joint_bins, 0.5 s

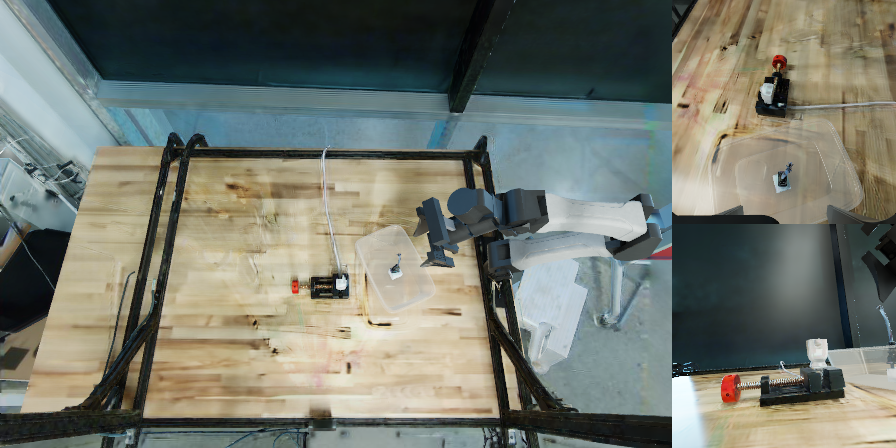R joints -5 47 48 -45 -9 -10, 230 0 169, 72 10 -69, 14 -99 1, 74. Camera 449 322 1043, -2 -40 -91, -100 0 2

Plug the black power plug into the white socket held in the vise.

127 128 128 128 127 128 254
